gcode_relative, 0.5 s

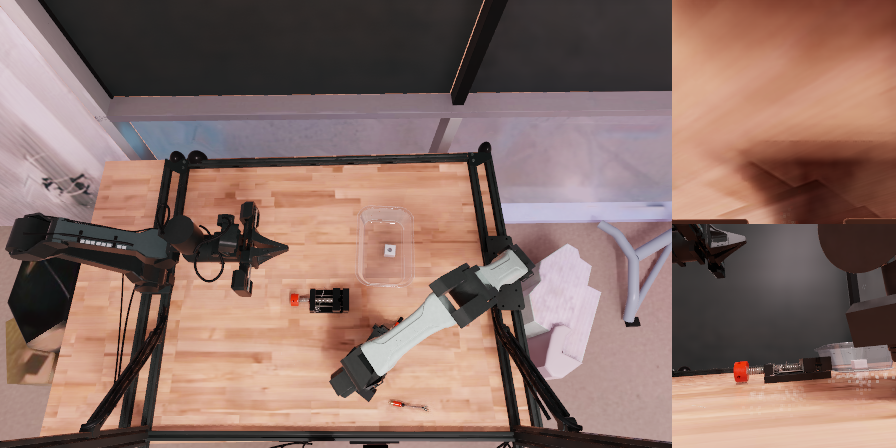R 292 138 16, -28 -36 -89, 79 -62 0, 8. Camera 441 312 1067, 0 -40 -92, -100 1 0

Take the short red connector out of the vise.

G91 G1 X-0.2 Y0.2 Z-1.0 A0.0 B0.0 C0.0 S24.3
